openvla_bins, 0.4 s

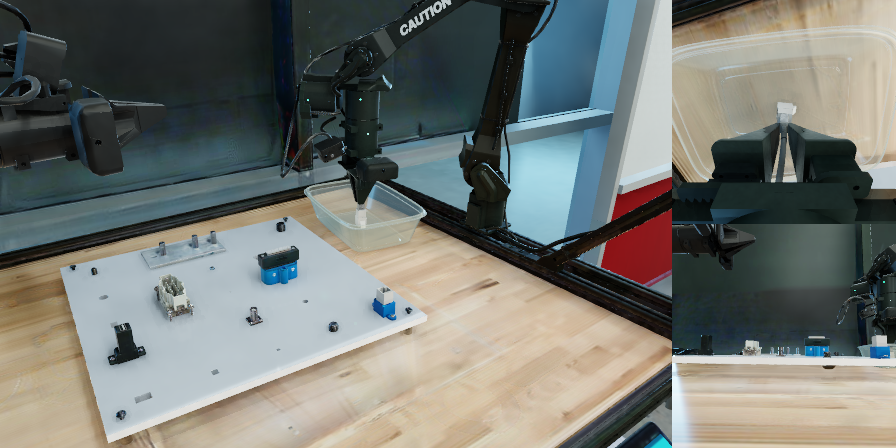R 44 -49 952, -1 92 40, 34 38 -86, 8. Camera 402, 0 -92 -40

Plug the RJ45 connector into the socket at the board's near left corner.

130 109 96 131 123 127 0
